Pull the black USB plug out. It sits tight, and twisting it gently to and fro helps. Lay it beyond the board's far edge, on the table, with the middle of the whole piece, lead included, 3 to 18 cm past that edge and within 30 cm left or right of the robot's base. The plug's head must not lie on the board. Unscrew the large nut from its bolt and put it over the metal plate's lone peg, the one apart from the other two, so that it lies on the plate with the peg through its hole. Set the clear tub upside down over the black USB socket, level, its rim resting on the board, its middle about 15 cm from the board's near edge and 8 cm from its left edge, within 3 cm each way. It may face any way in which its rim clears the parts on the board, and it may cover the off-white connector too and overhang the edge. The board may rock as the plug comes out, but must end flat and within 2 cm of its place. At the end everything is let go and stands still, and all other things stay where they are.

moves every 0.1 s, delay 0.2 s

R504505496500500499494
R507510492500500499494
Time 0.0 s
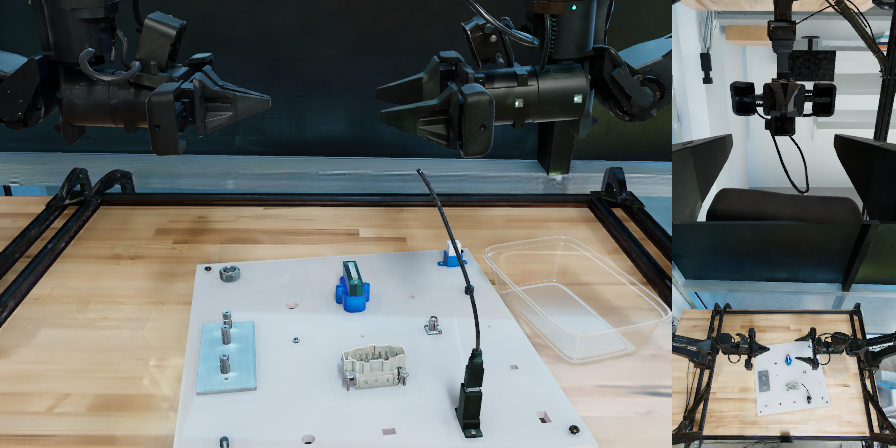C526 R512546415400507500500501400080

R513518486500499498490
R517523481500499496493
R515520483500499496500
R515520484500500497493
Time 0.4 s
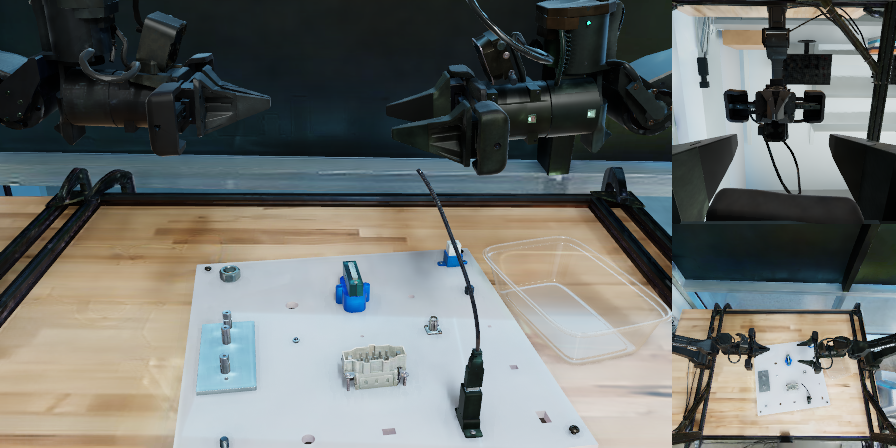C526 R516550410400509498502501400071

R517523482500500497493
R518526480500499496500
R518525481500500496493
R518525480500499497493
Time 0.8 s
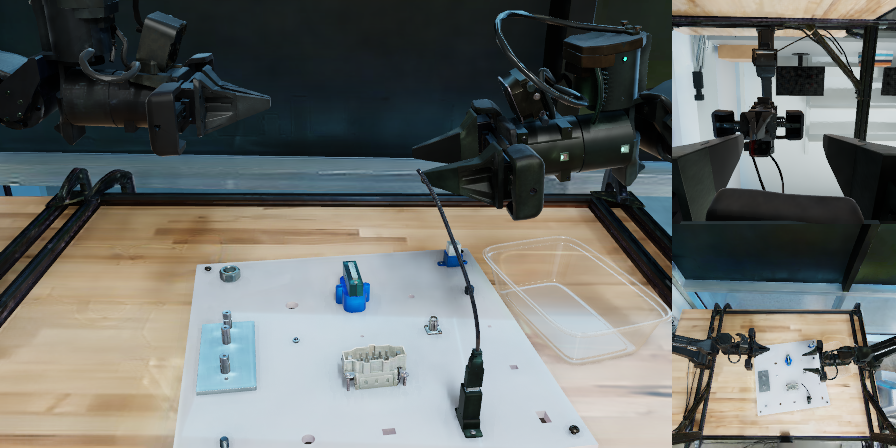C526 R522559403401514497503501400063

R518524480500500497500
R518524480500500496493
R519524479500499496493
R518525480500499497500
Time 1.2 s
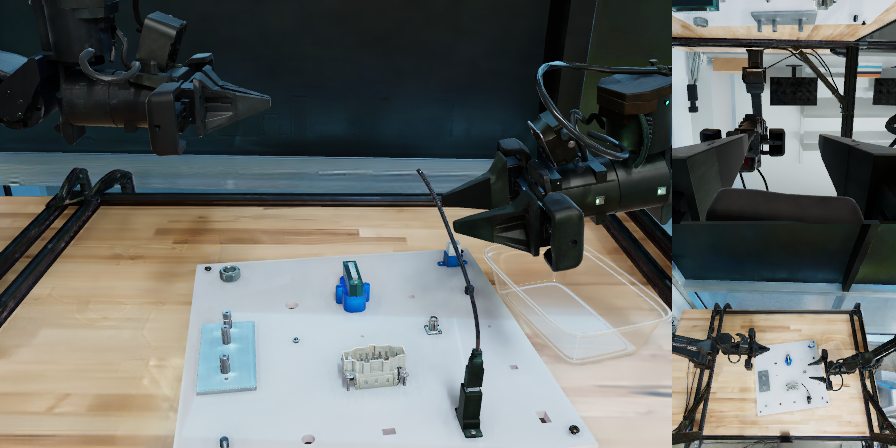C526 R530568394402518496504501400055

R518525480500499497494
R518526479500499496495
R516524480500499496500
R510524478
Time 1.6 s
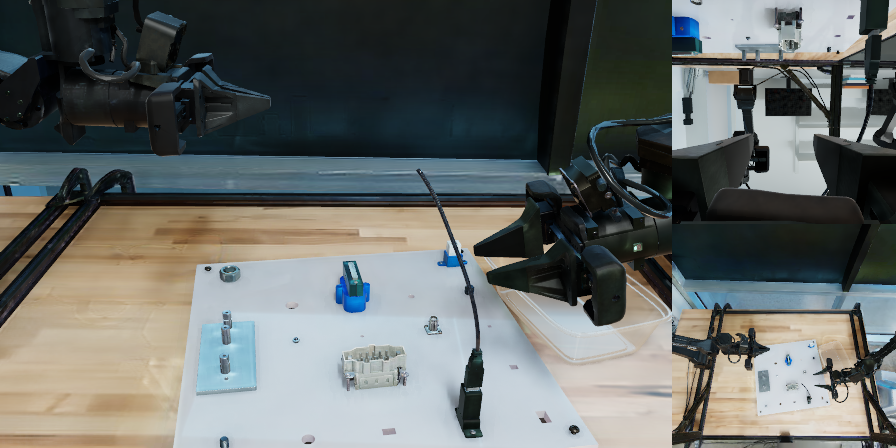C526 R536577387403522495506501400047

R505522477500498500500
R503518481
R499514484500498501500
R496511487500498501500
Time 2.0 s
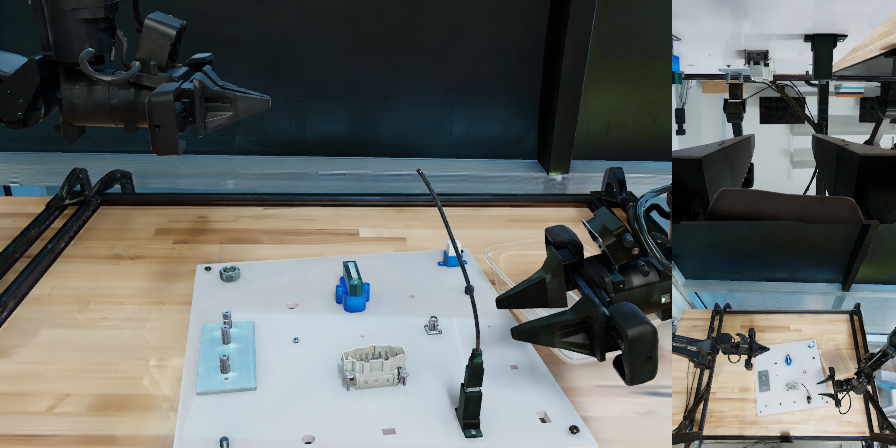C526 R541587377403525492508501400045

R494508489
R496507491500498501500
R497506492
R498504495
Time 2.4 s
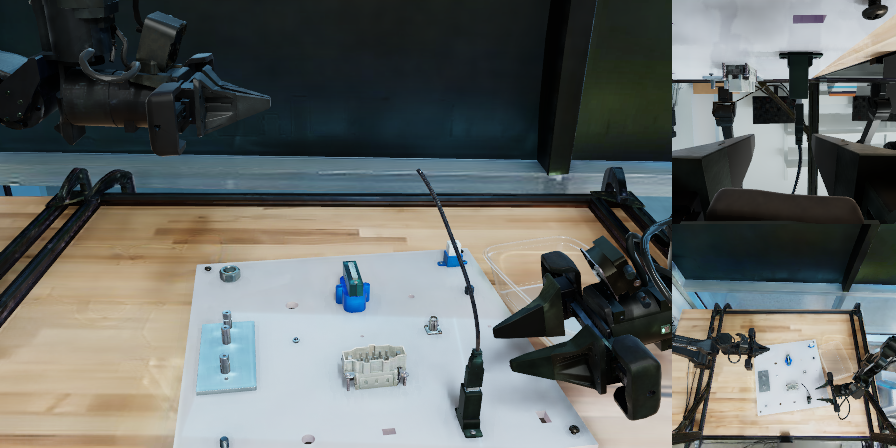C526 R539591372403524490511500401045

R498503496501499501500
R497503496
R497503495
R498504495500499500500
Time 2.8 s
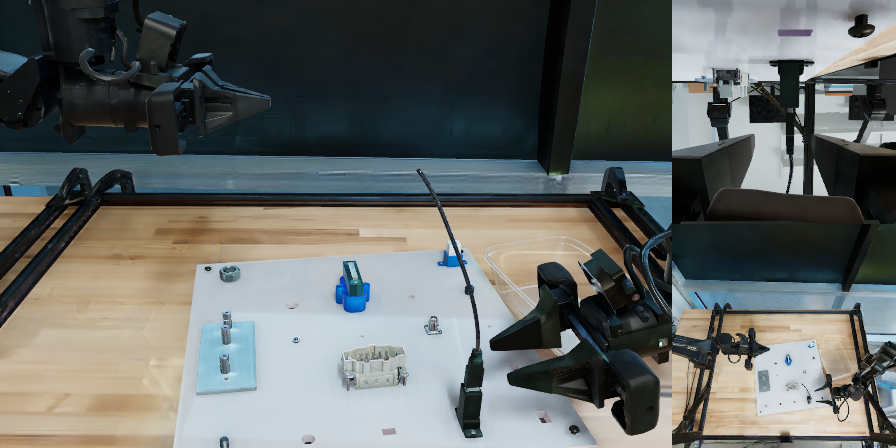C526 R538593370403522488512501401045

R498503497
R499502499
hold
hold
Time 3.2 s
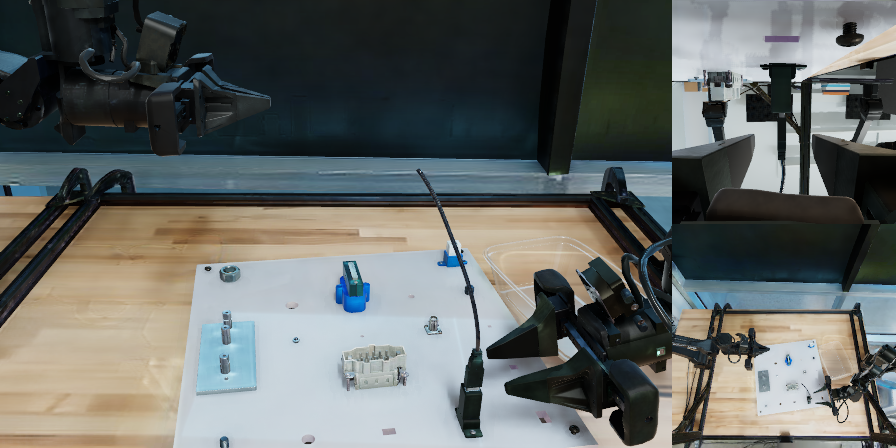C526 R537594368403522487513501401045

hold
hold
R496501500500500500485
R493500500500500500485
R487500499500500500484
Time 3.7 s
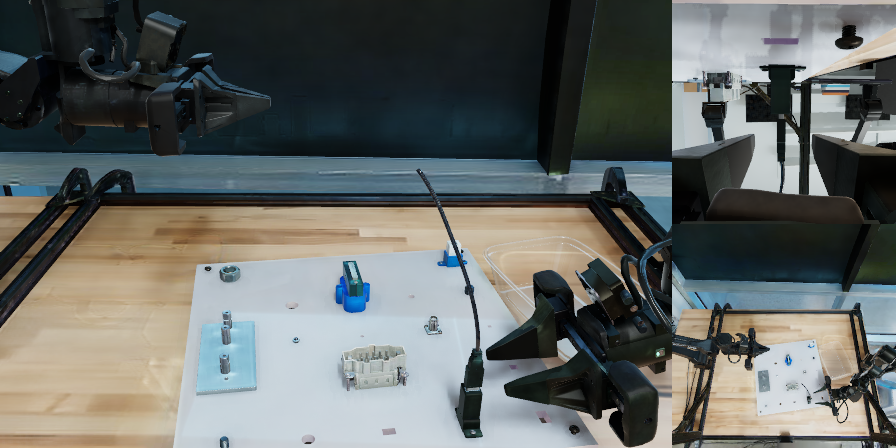C526 R537594368403522487513501401042

R483502498500499500491
R485501498500499500495
R489501499
R495501499500500500478
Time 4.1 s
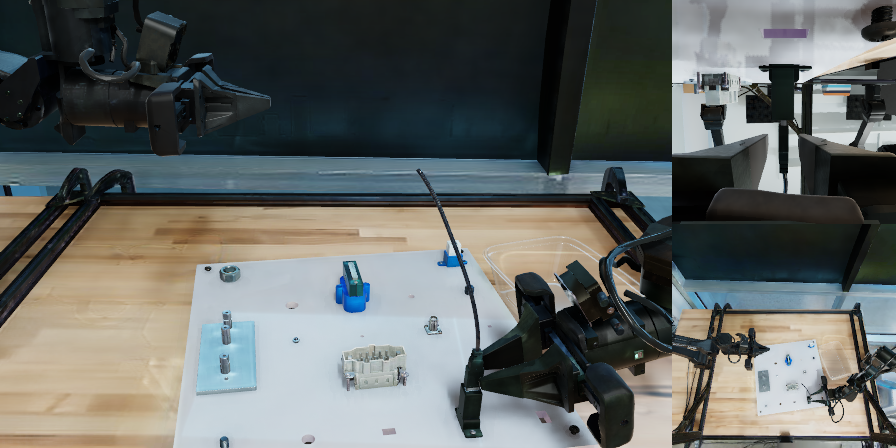C526 R532594368403522487514500401023

R498500499500500500478
R500500500500500500489
R500500500500500500494
R500500500500500500494
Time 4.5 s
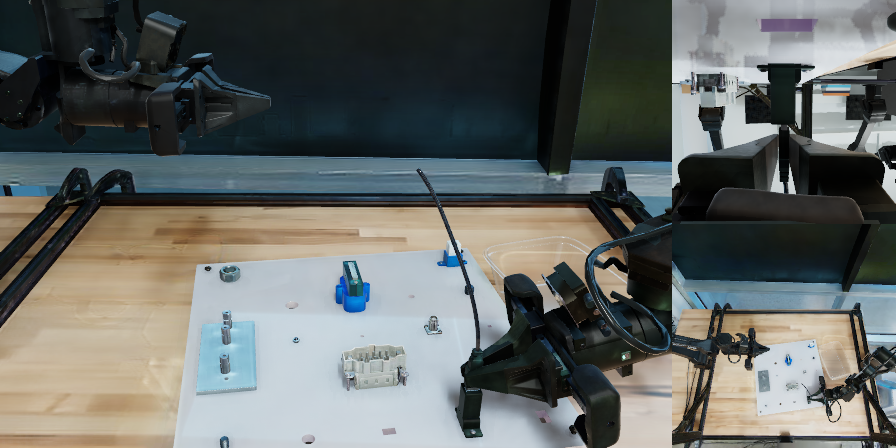C526 R530595368403522487514500401007

R500500499500500500494
R500499499500495500494
R500498499500490501494
R500497500500497500494
R500496500500507500494
R500496500500512500494
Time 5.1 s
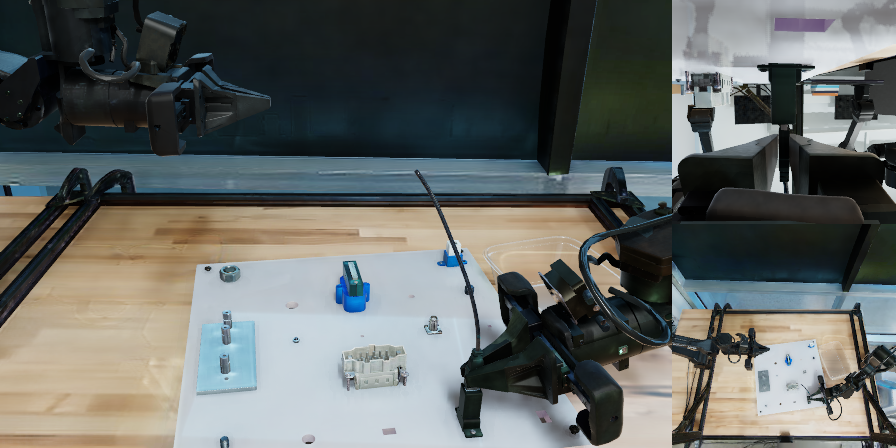C526 R530595368405522480520501402007

R499495501500513501494
R499494500499503501494
R499494499499493501494
R499493499499488501494
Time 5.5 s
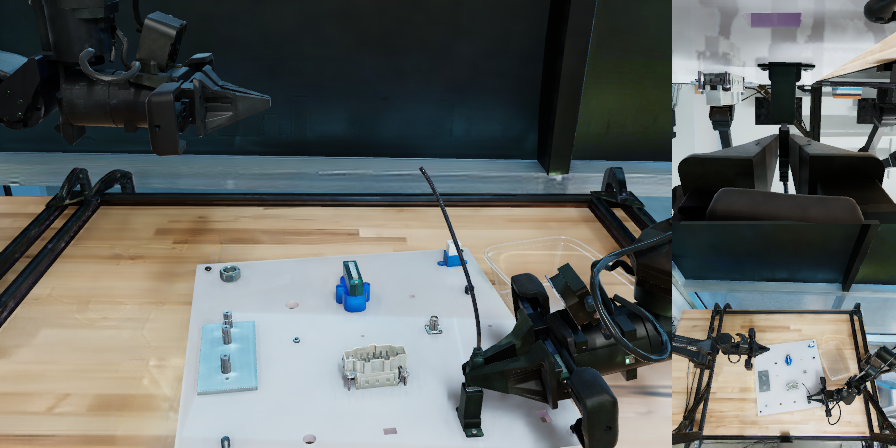C526 R530595368403523493508502400007

R499493498499487501494
R499493499499497501494
R498492499499507502494
R498491499499513502494
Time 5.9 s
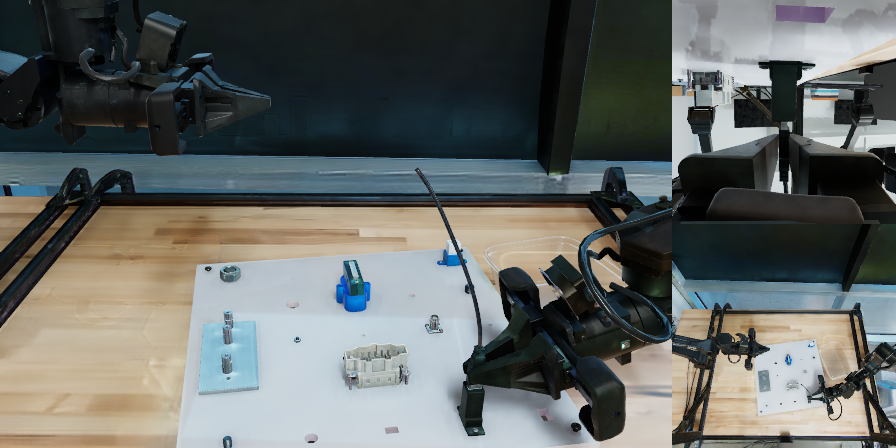C526 R531594368405525480521502402007

R498491499498513501494
R499492499498503501494
R499492499499493502494
R499488499499493502494
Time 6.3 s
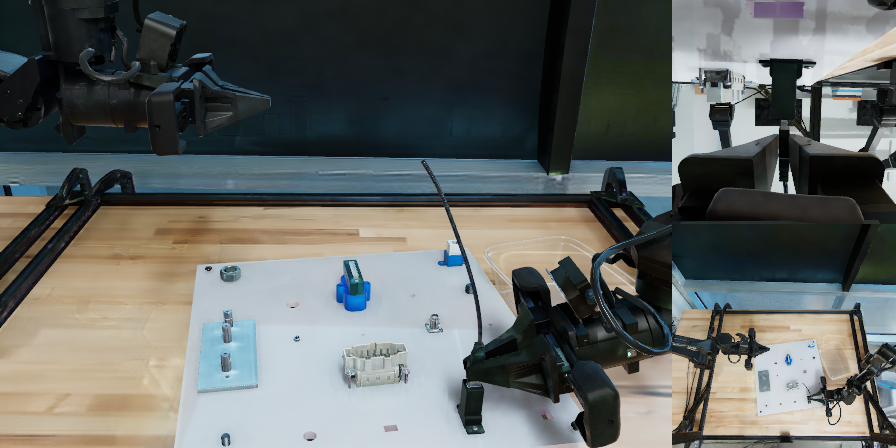C526 R531593368403525493508502400007

R498483498499497502494
R498487499
R499492499
R499494498
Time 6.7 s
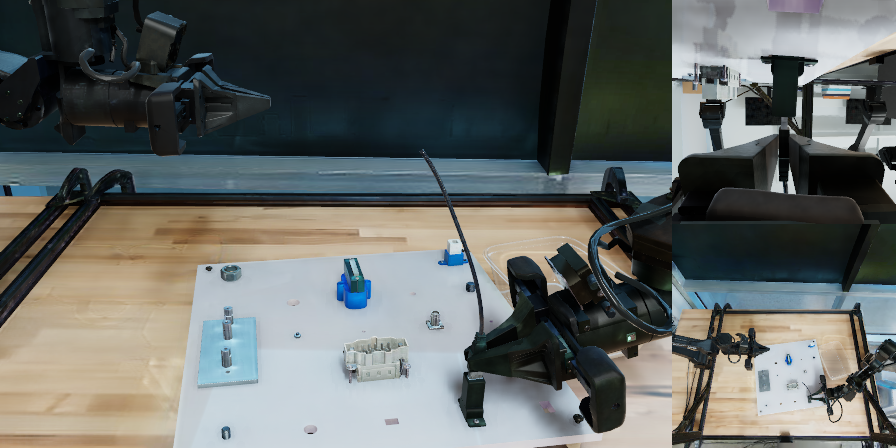C526 R531591368404525487514502401007

R498494498
R498494498
R498494498
R499494499
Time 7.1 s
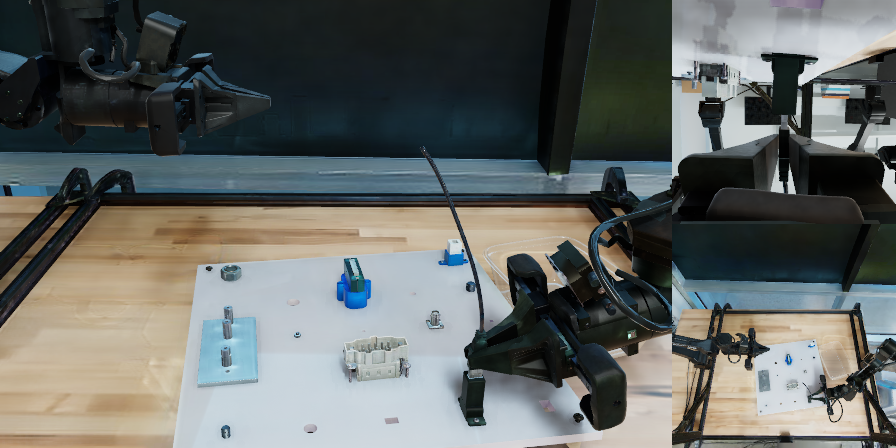C526 R531590368404524487514502401007

hold
hold
hold
hold
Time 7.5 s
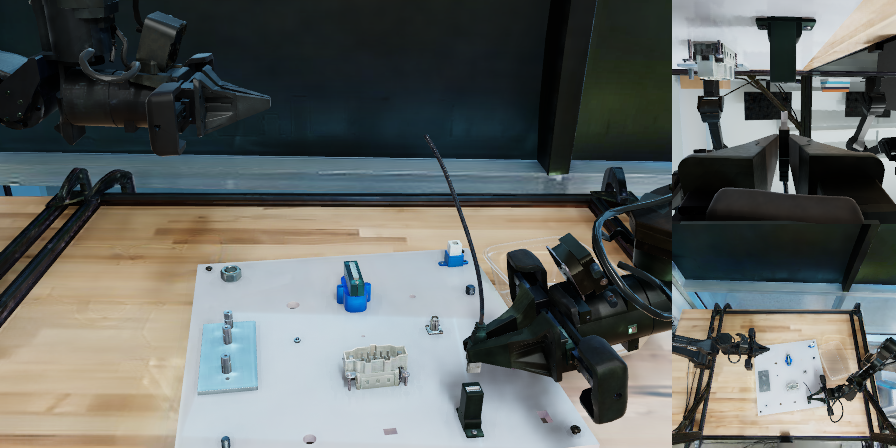C526 R530588368403522486514501401007

R492500500500500498507
R484500502500499496500
R473499504500498493500
R467499504501498491500
R468499503501498491500
R468499503501498492500
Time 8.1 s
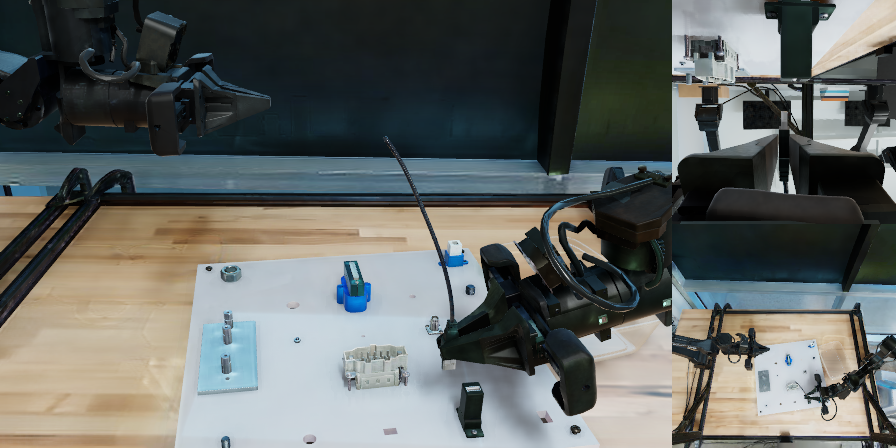C526 R523588369405529485515500401008

R466499504501497491500
R464500504501497490500
R478500503500498494500
R478503502500499494500
